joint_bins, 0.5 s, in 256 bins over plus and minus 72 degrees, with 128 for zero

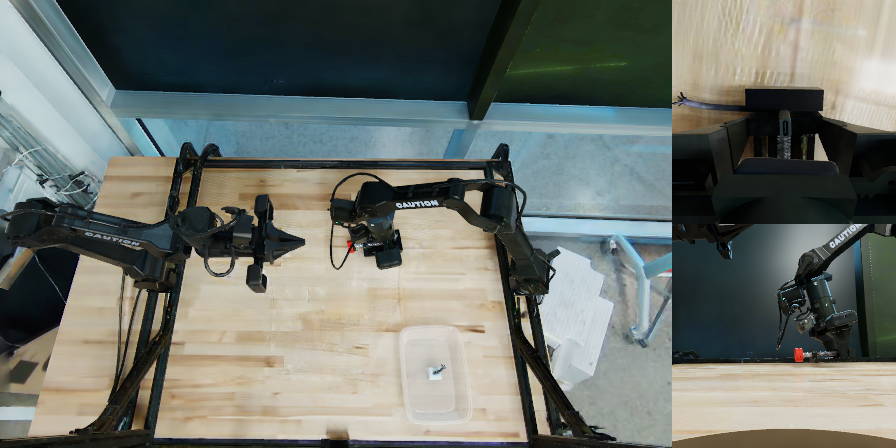R joints -16 127 93 -70 5 -22, 334 -115 32, -27 -1 -96, -11 99 2, 59. Camera 474 297 1031, 0 -42 -91, -100 0 0

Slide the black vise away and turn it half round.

126 135 139 122 121 154 141
